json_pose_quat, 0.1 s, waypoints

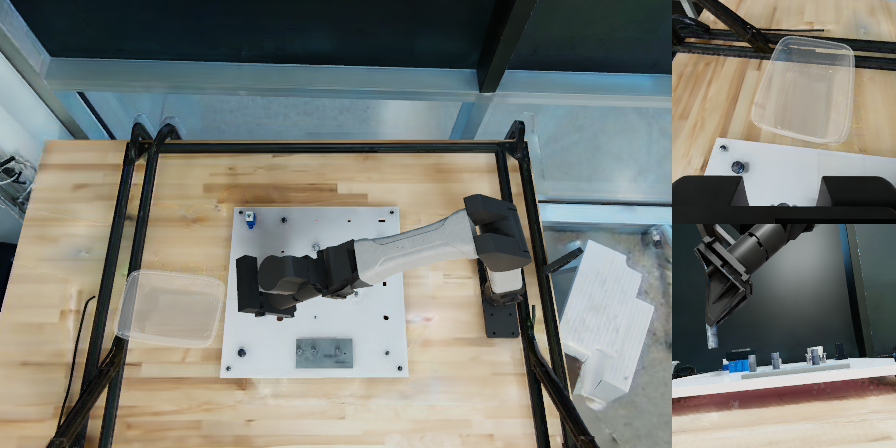R 499 58 120, 75 9 -66, 11 -99 -1, 13. Camera 367 293 1086, -1 -39 -92, -100 1 1
{"arm": {"position": [0.499, 0.058, 0.120], "rotation": [0.025, -0.910, -0.049, -0.411], "gripper": 0.013}}

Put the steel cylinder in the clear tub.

{"arm": {"position": [0.568, 0.050, 0.134], "rotation": [0.024, -0.910, -0.047, -0.412], "gripper": 0.000}}
